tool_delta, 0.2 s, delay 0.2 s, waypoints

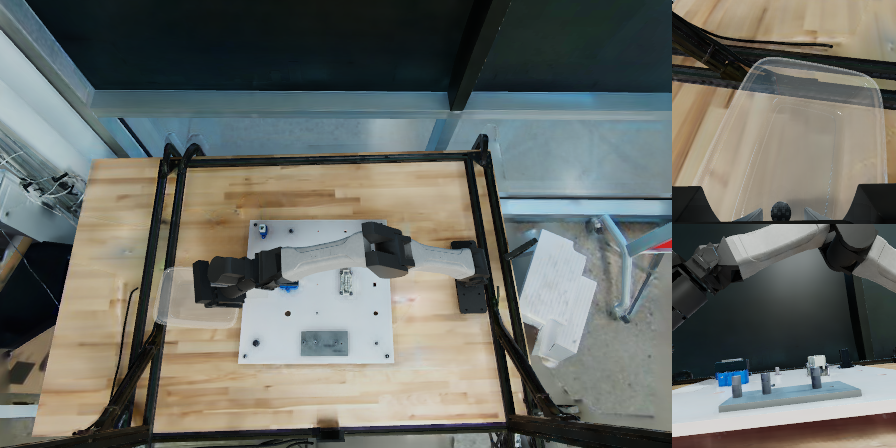R -286 1049 224, -74 66 -15, -20 1 98, 35. Camera 1094, 0 93 38, 100 0 0

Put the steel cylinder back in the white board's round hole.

R502498503501502499501
